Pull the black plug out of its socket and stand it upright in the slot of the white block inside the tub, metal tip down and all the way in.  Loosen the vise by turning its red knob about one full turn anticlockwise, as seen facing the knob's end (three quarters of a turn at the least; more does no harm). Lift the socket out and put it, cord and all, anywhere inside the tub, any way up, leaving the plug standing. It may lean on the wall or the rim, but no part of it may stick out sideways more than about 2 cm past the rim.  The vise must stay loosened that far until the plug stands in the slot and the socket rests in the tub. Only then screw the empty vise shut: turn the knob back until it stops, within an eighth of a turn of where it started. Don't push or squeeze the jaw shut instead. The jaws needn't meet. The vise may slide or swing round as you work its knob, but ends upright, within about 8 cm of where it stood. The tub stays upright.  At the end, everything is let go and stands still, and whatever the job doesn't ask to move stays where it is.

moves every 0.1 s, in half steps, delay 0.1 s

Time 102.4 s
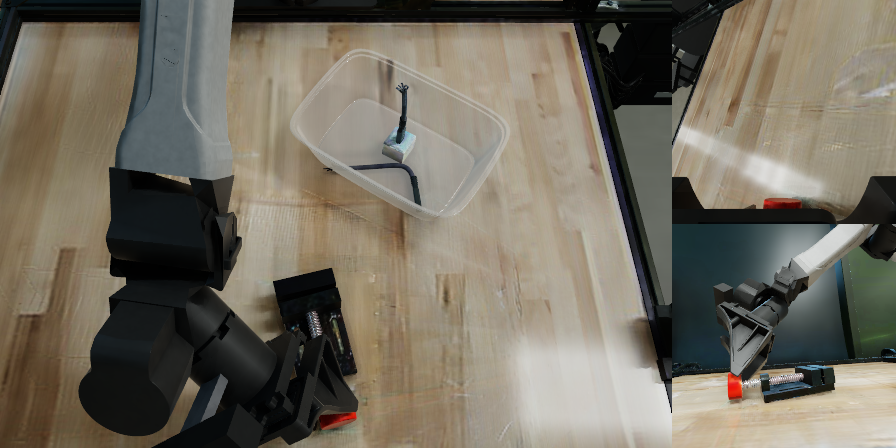C563 R503642271562561451423560477043

R504496494502502492500
R502496492
R502496492
R500498492
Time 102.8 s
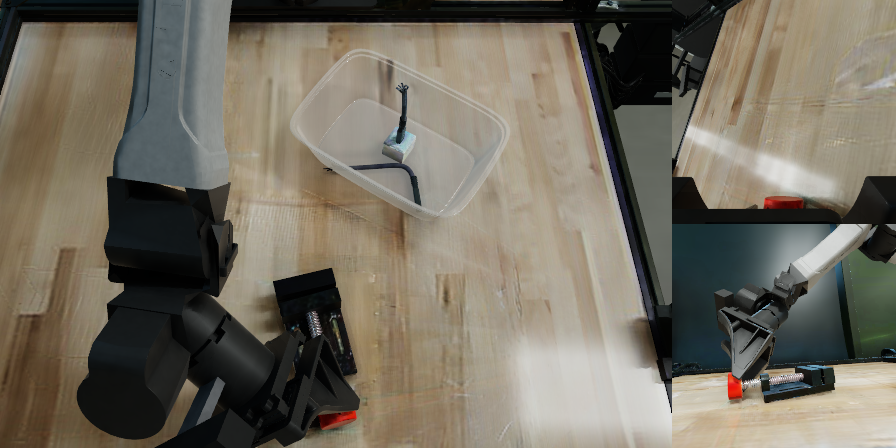C563 R503643272564559452426563479042

R500498494
R498500494
R498498494
R498500496
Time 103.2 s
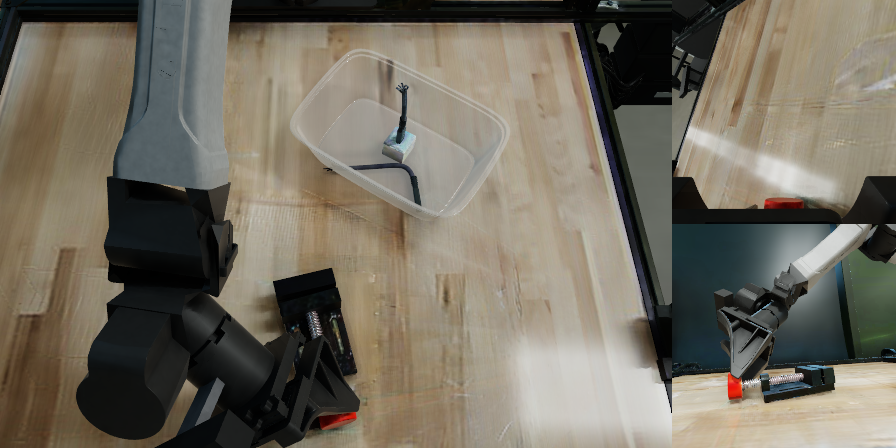C563 R503643272564559451426564479042

R500498496
R500498494
R500496496
R498496496
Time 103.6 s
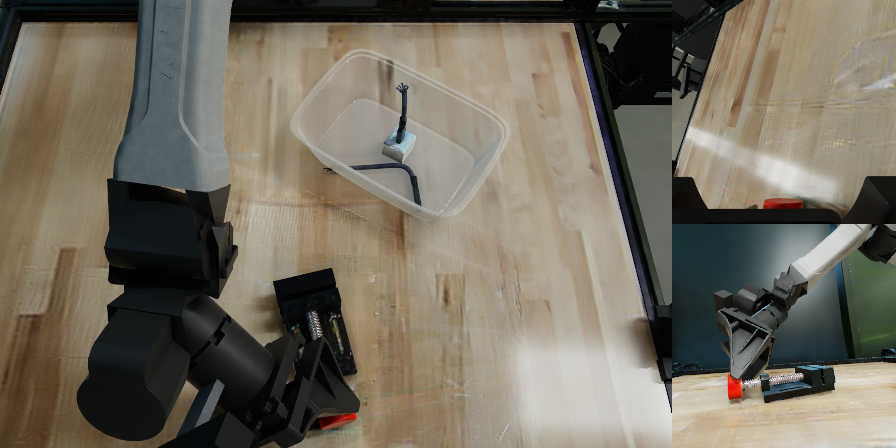C563 R503643271564559451426564479042

hold
hold
hold
hold
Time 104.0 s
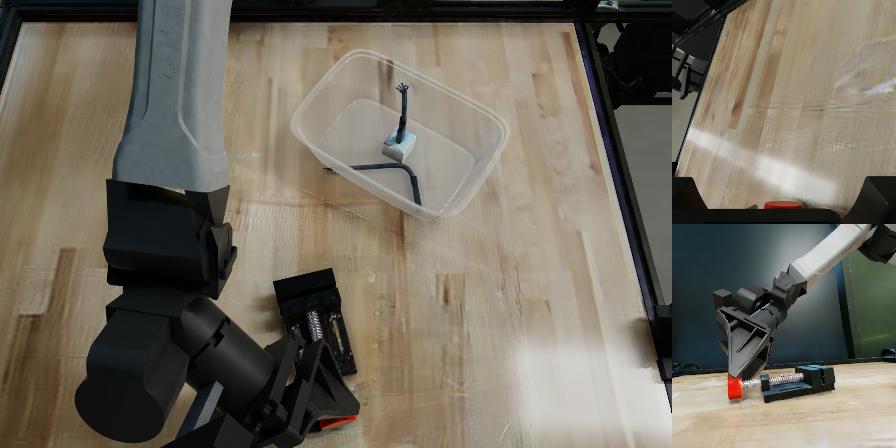C563 R503643271564559451426564479042

hold
R500502502500498500477
R500500502500498500477
R500502502500498500486
R500500502500500500488
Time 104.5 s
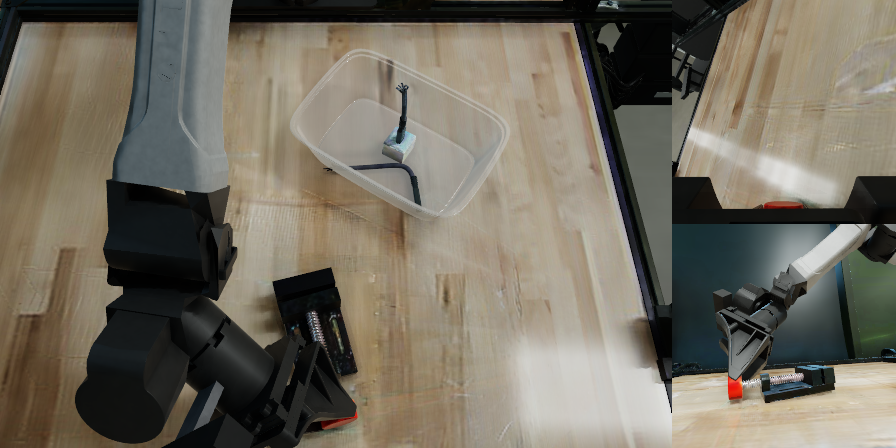C563 R503642271565559451426564479032

R500500500500500500488
R500500500500500500488
R498500500498500502490
R498500498498500504490
R496500498494502514490
R494500496492502522490
R488500494486504536490
R484498494482506548490
R484498494479508560490
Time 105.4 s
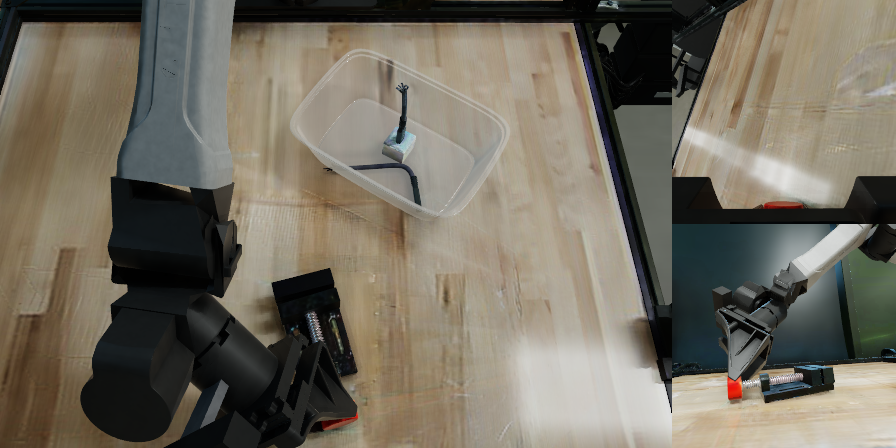C563 R504642271562561450423559477032

R482498492479508564490
R482496492479508564490
R482494492479508564490
R480494494479508564490
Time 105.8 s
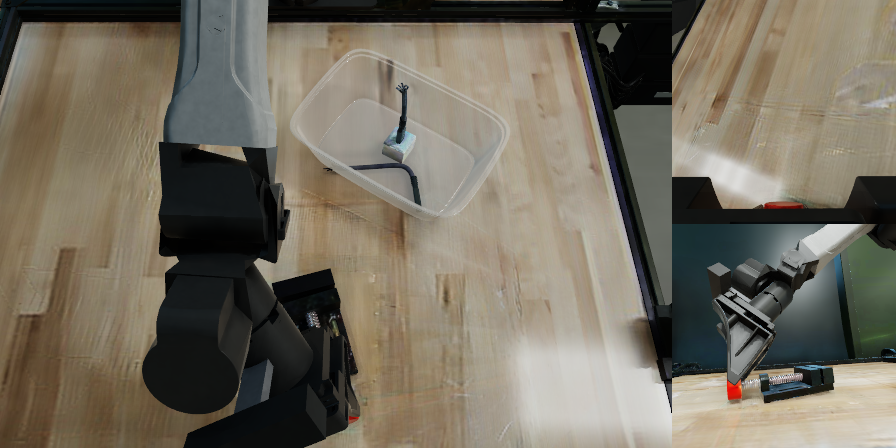C563 R504642271544571445410535473032

R480494494477508564490
R480492494477508564490
R480492494477510562490
R480492496477510562490
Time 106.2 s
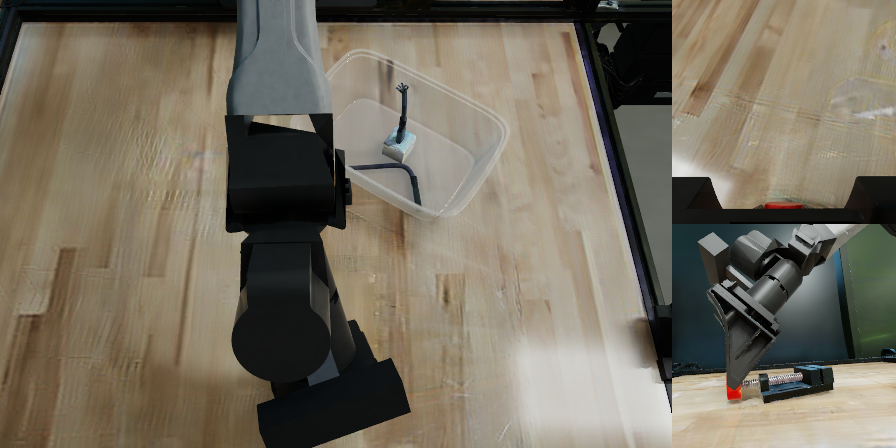C563 R504642270524575438405505470032

R480492496477510562490
R478492498479508562490
R478492500479508560490
R480494504481508558490
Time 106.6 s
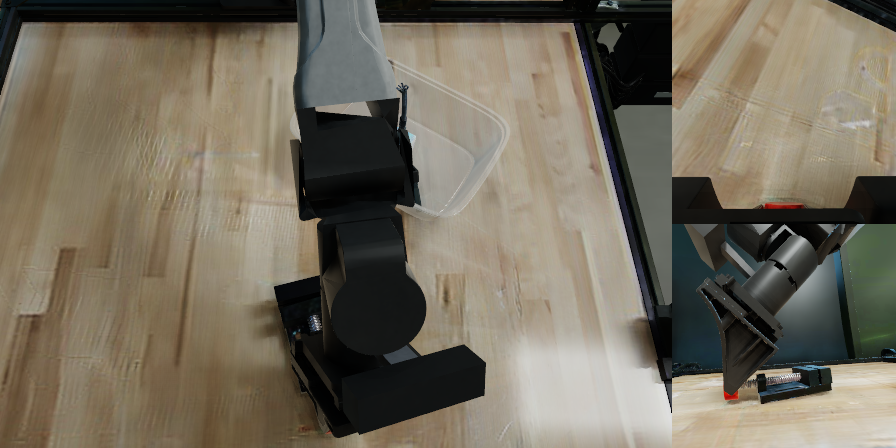C563 R504643270502572431408475471032

R480492504479508558490
R482492506479508558490
R482492504479510560490
R480490502477510560490
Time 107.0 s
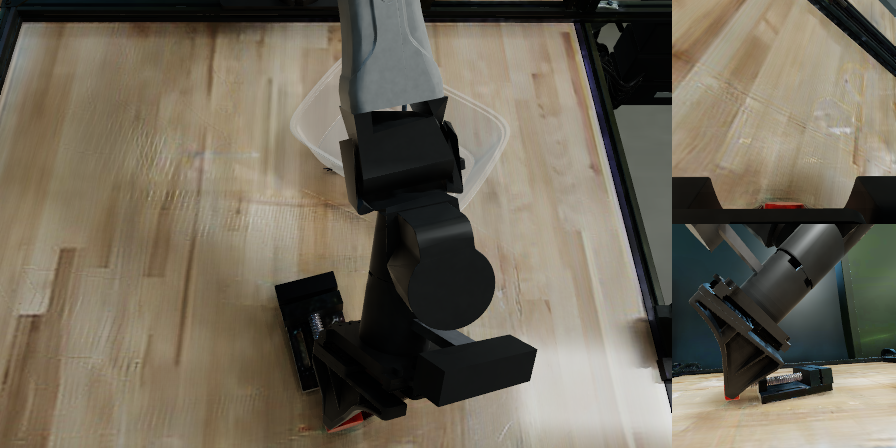C563 R505643270485564425418449473032

R480488502477510558490
R482488502477510556490
R484488504477510554490
R486490506478508546490
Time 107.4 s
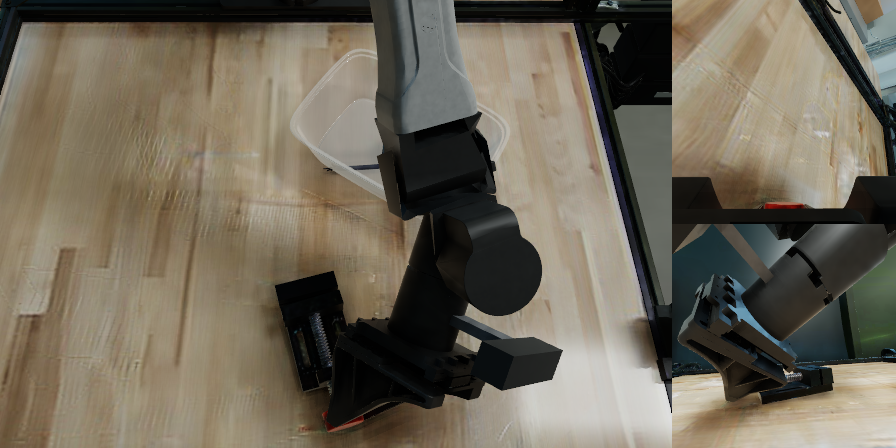C563 R505643270469551420436426478032

R488492508482508538490
R490494508486506526490
R490496508490506516490
R490498508494506508490
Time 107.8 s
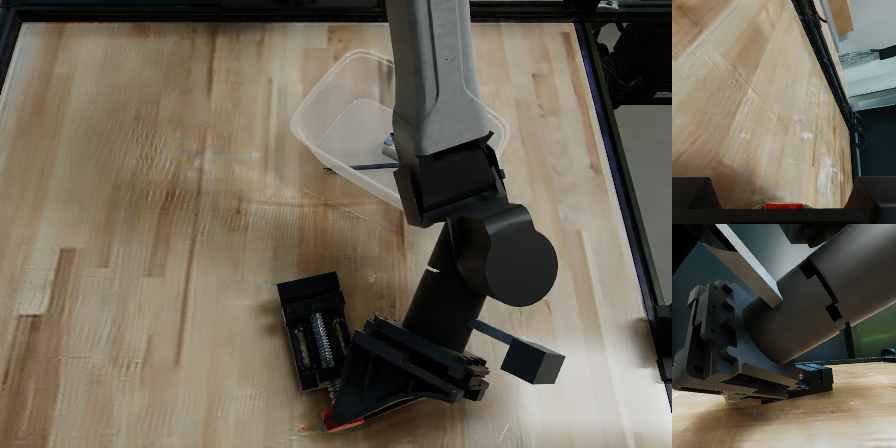C563 R505642270461539417451414483032

R490498508496506504490
R492498508496506502490
R492498508496506502490
R492498508496506502490
R492498508496506502490
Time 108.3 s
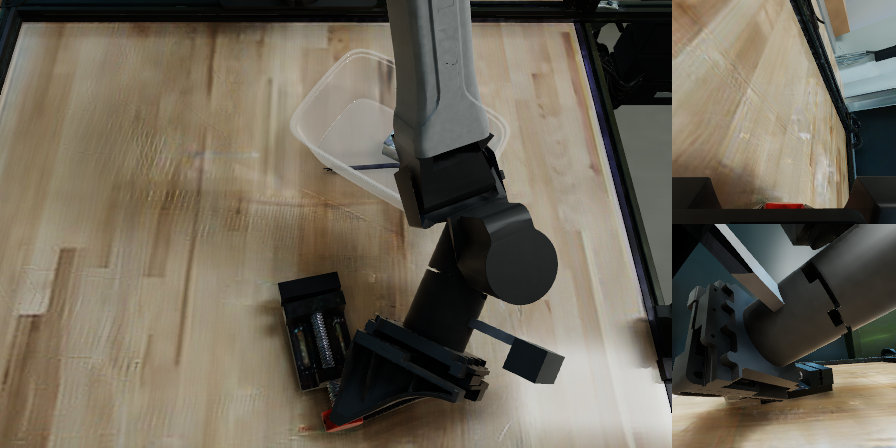C563 R504642270460538416452414484032

R494500508
R496500506
hold
hold
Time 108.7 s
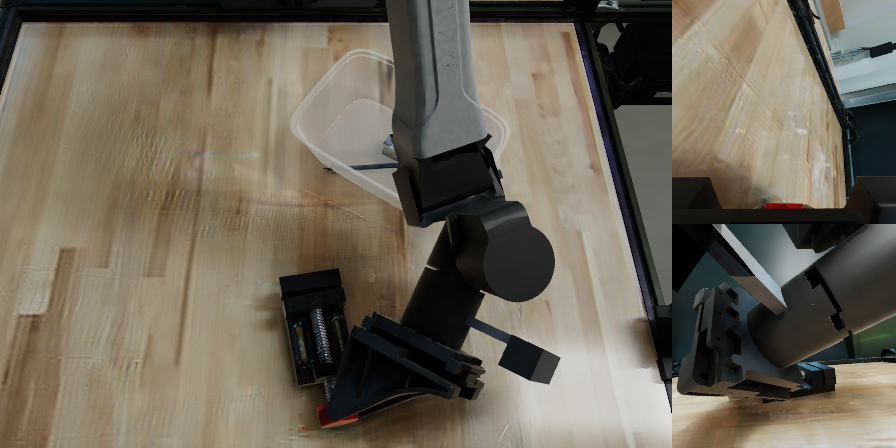C563 R503642271458536417453413486032

hold
hold
hold
R502500500500498500514
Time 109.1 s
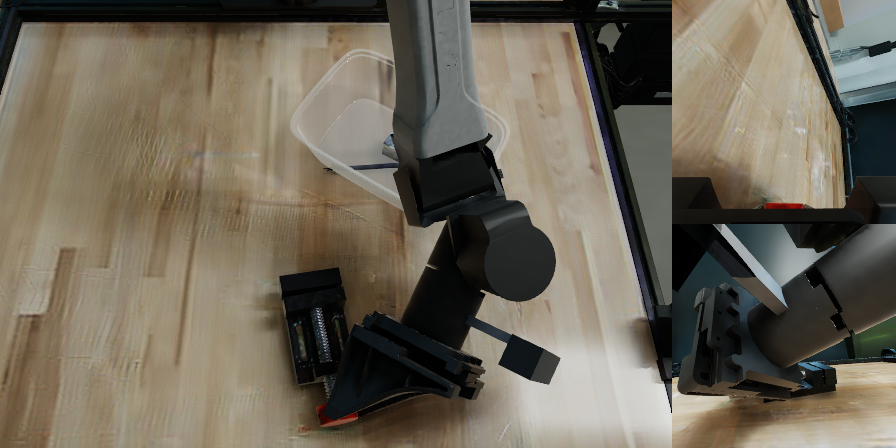C563 R503642271457536417453413486032

R500500500500498500512
R500500500502500498510
R504508500506498496500
R504508502510500490500
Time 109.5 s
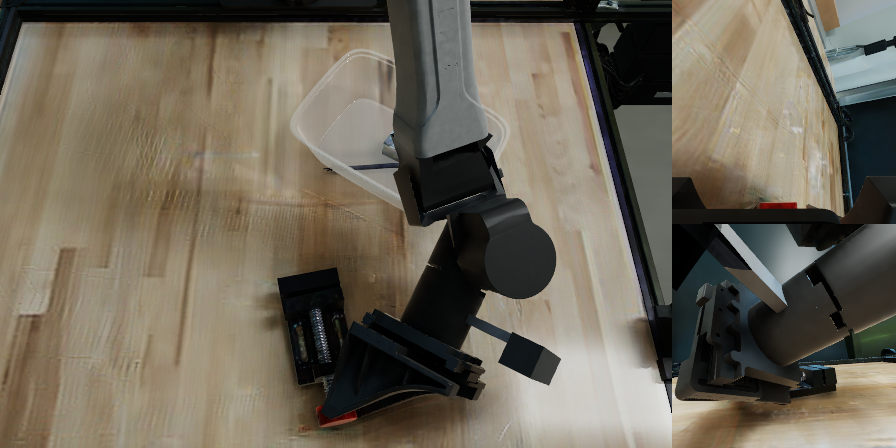C563 R503641271456534417453412488043

R504506502512504484500
R504498506516508472506
R504488508520508462506
R504466514522506452508
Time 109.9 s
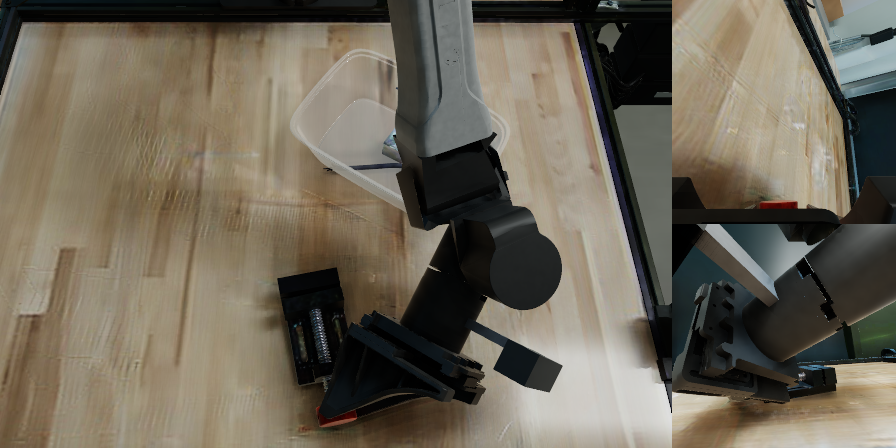C563 R502641271455539420447416489046

R504446518521504446500
R498416520517502444505
R490394518511502444500
R490392514507502450500
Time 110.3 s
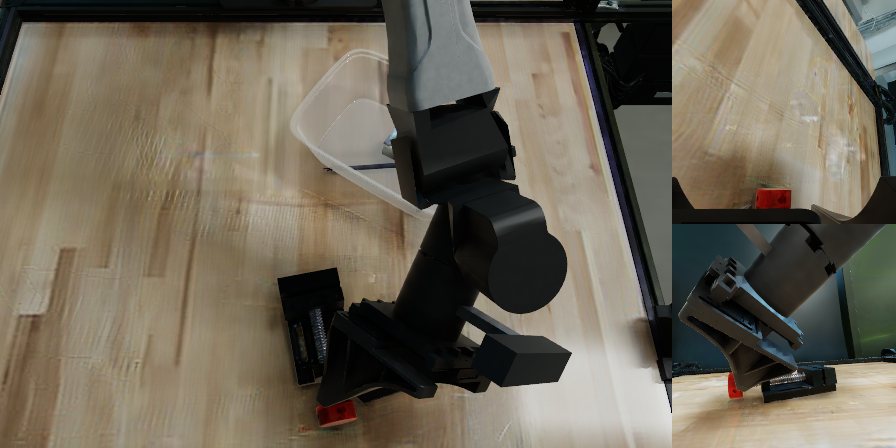C563 R503636274464557426429432482052

R494404510504500458500
R500434508504498470500
R500458508504498482500
R500474506502498488500
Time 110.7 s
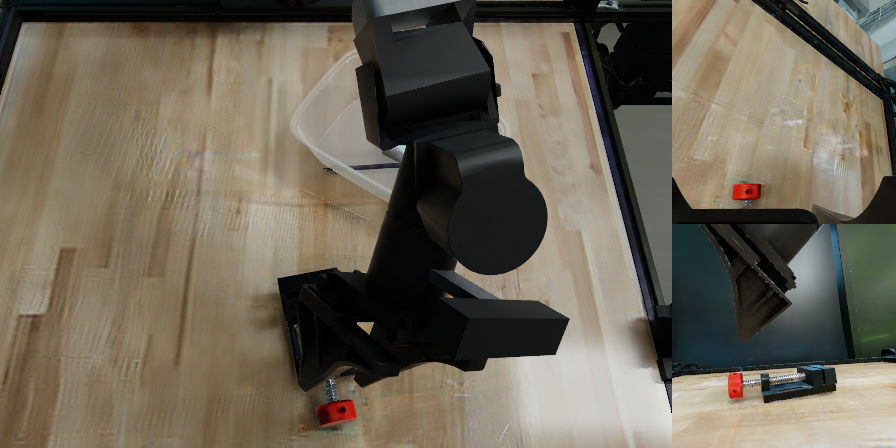C563 R501624274473563427418446483053

R500472502500498492500
R498468496496500494500
R496464494494500494500
R496462492494500494500
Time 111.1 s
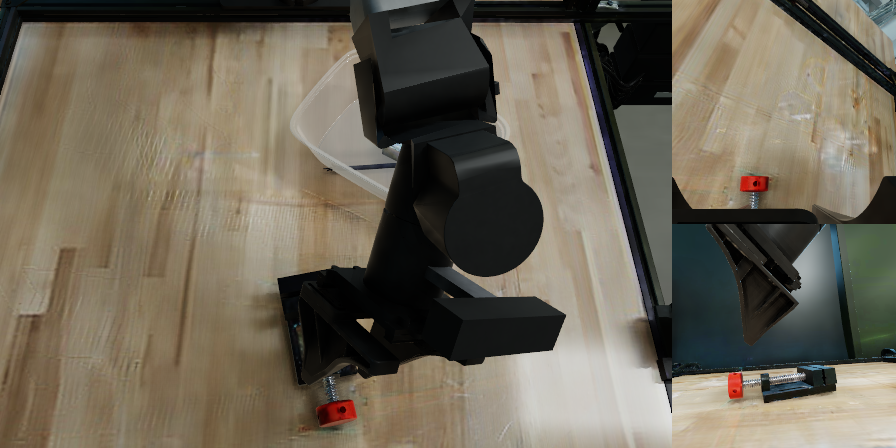C563 R502625276475566429417448481053

R496462492492500494500
R496462492492500496500
R498468492492500496500
R500478494
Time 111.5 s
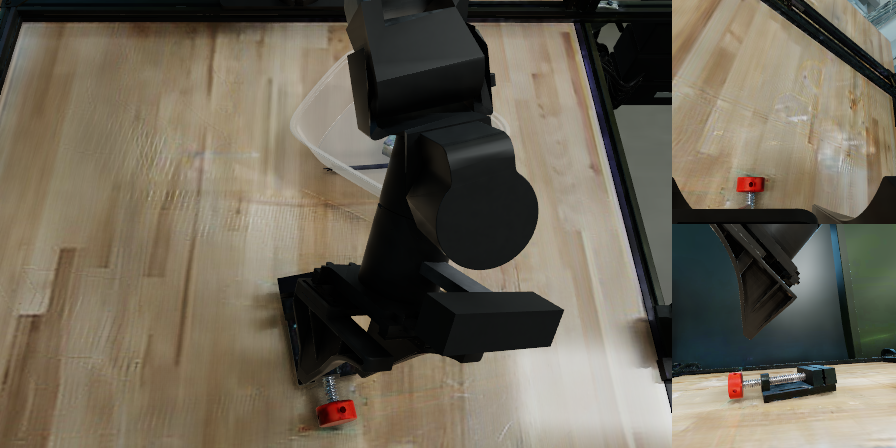C563 R501622275476565428416449482053

R502494498
R500506502
R500510502
R500508502
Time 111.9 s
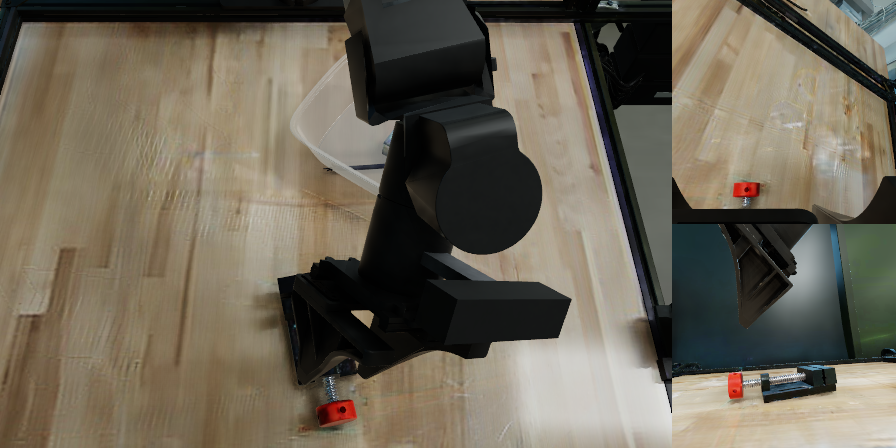C563 R501620275477564426415450483053

R500508502
R500508502
R500508502
R500508502
R500508502
R500508502
R500508502
R500508502
R500508502
R500508502
R500506500
R500504500
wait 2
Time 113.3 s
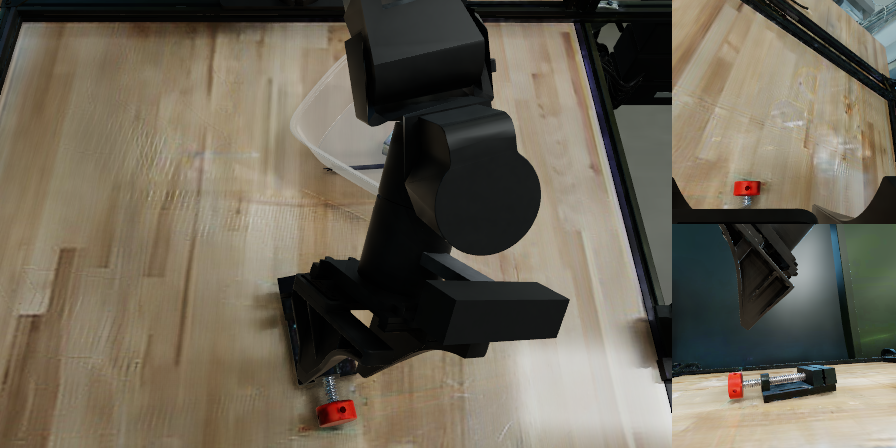C563 R501620275477564427415450483053

hold
hold
hold
hold
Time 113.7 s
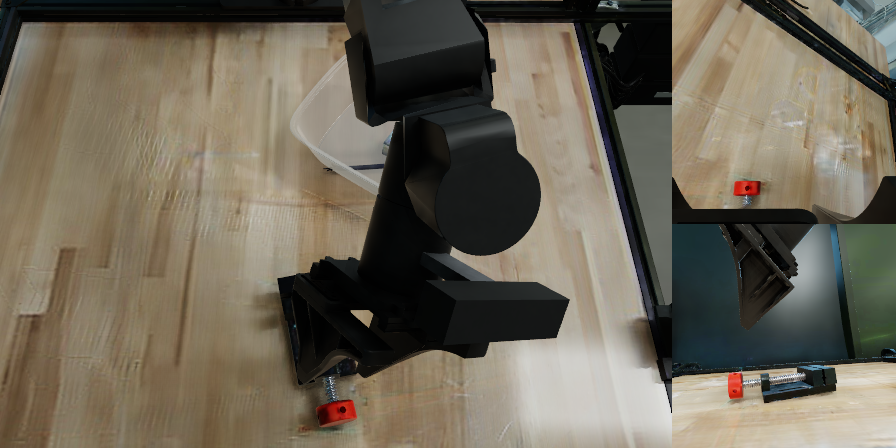C563 R501620275477564427415450483053

hold
hold
hold
hold
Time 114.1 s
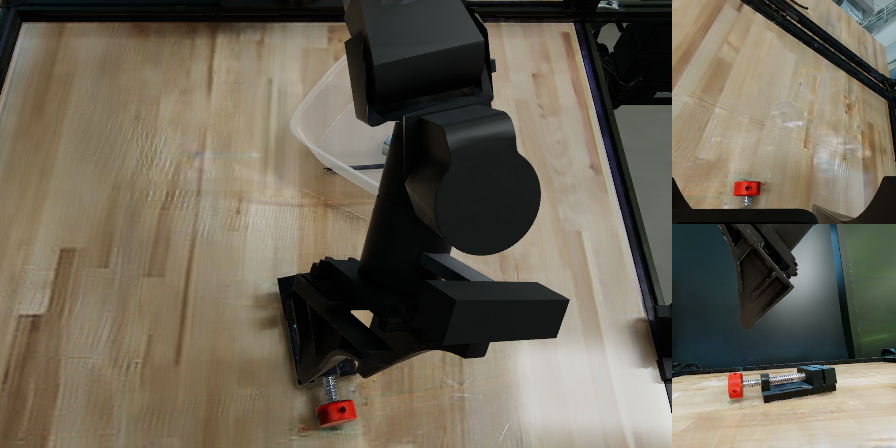C563 R501620275477564427415450483053

hold
hold
hold
hold
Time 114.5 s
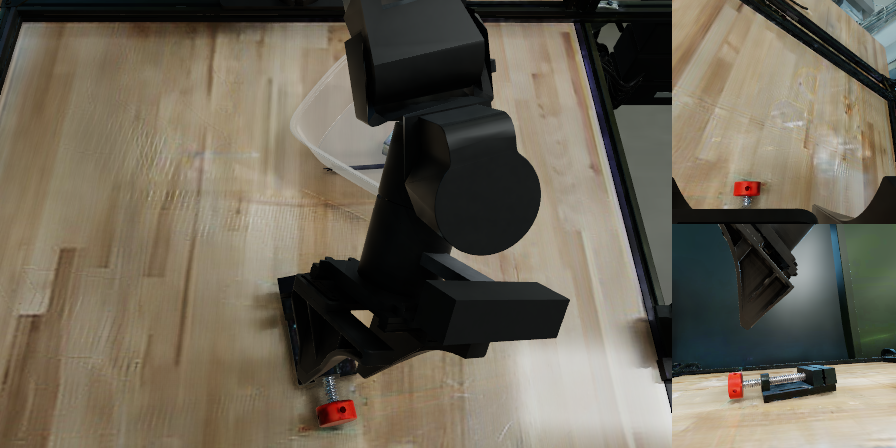C563 R501620275477564427415450483053

done
